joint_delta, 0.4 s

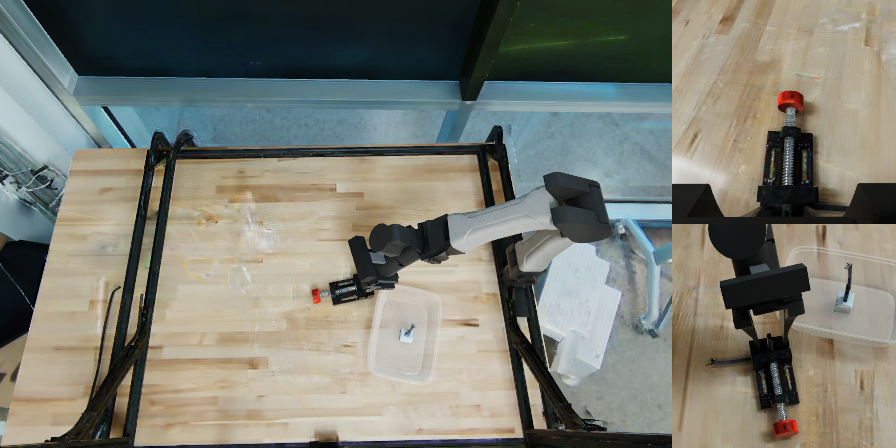R joints -1 89 47 -7 -11 -10, 363 23 56, 64 19 -74, 24 -97 -4, 35. Camera 446 319 1074, -1 -40 -92, -100 1 0

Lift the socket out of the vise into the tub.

R498490505520510492501
